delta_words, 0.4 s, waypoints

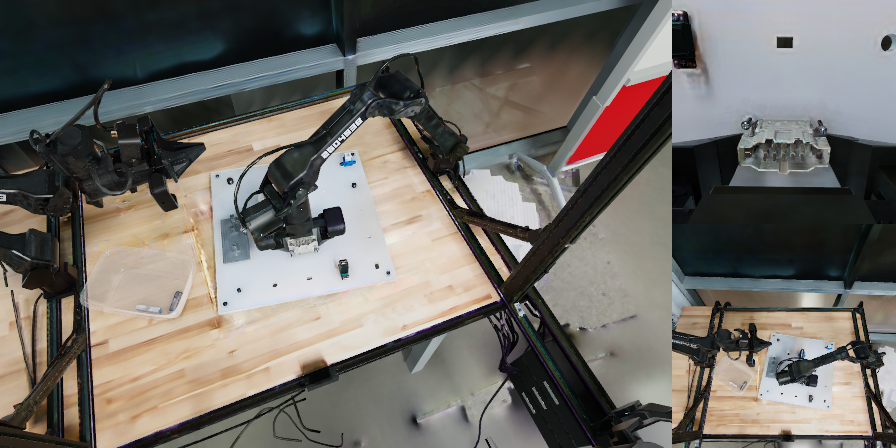R -74 810 459, 3 100 2, -98 4 -21, 64. Camera 856, 0 84 54, 100 0 0

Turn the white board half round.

R up 13 tipaway 0 close 41
